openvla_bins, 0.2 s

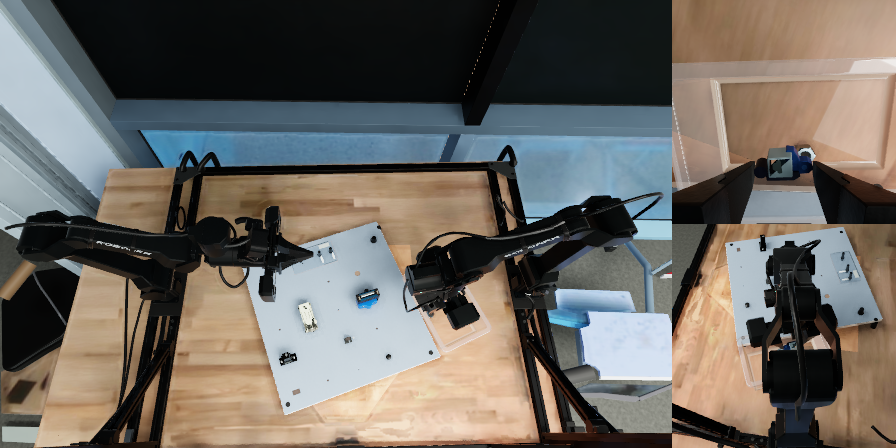R 249 168 999, 1 42 91, 38 83 -40, 42. Camera 1047, 0 -44 -90

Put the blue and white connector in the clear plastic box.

129 129 140 128 126 125 92
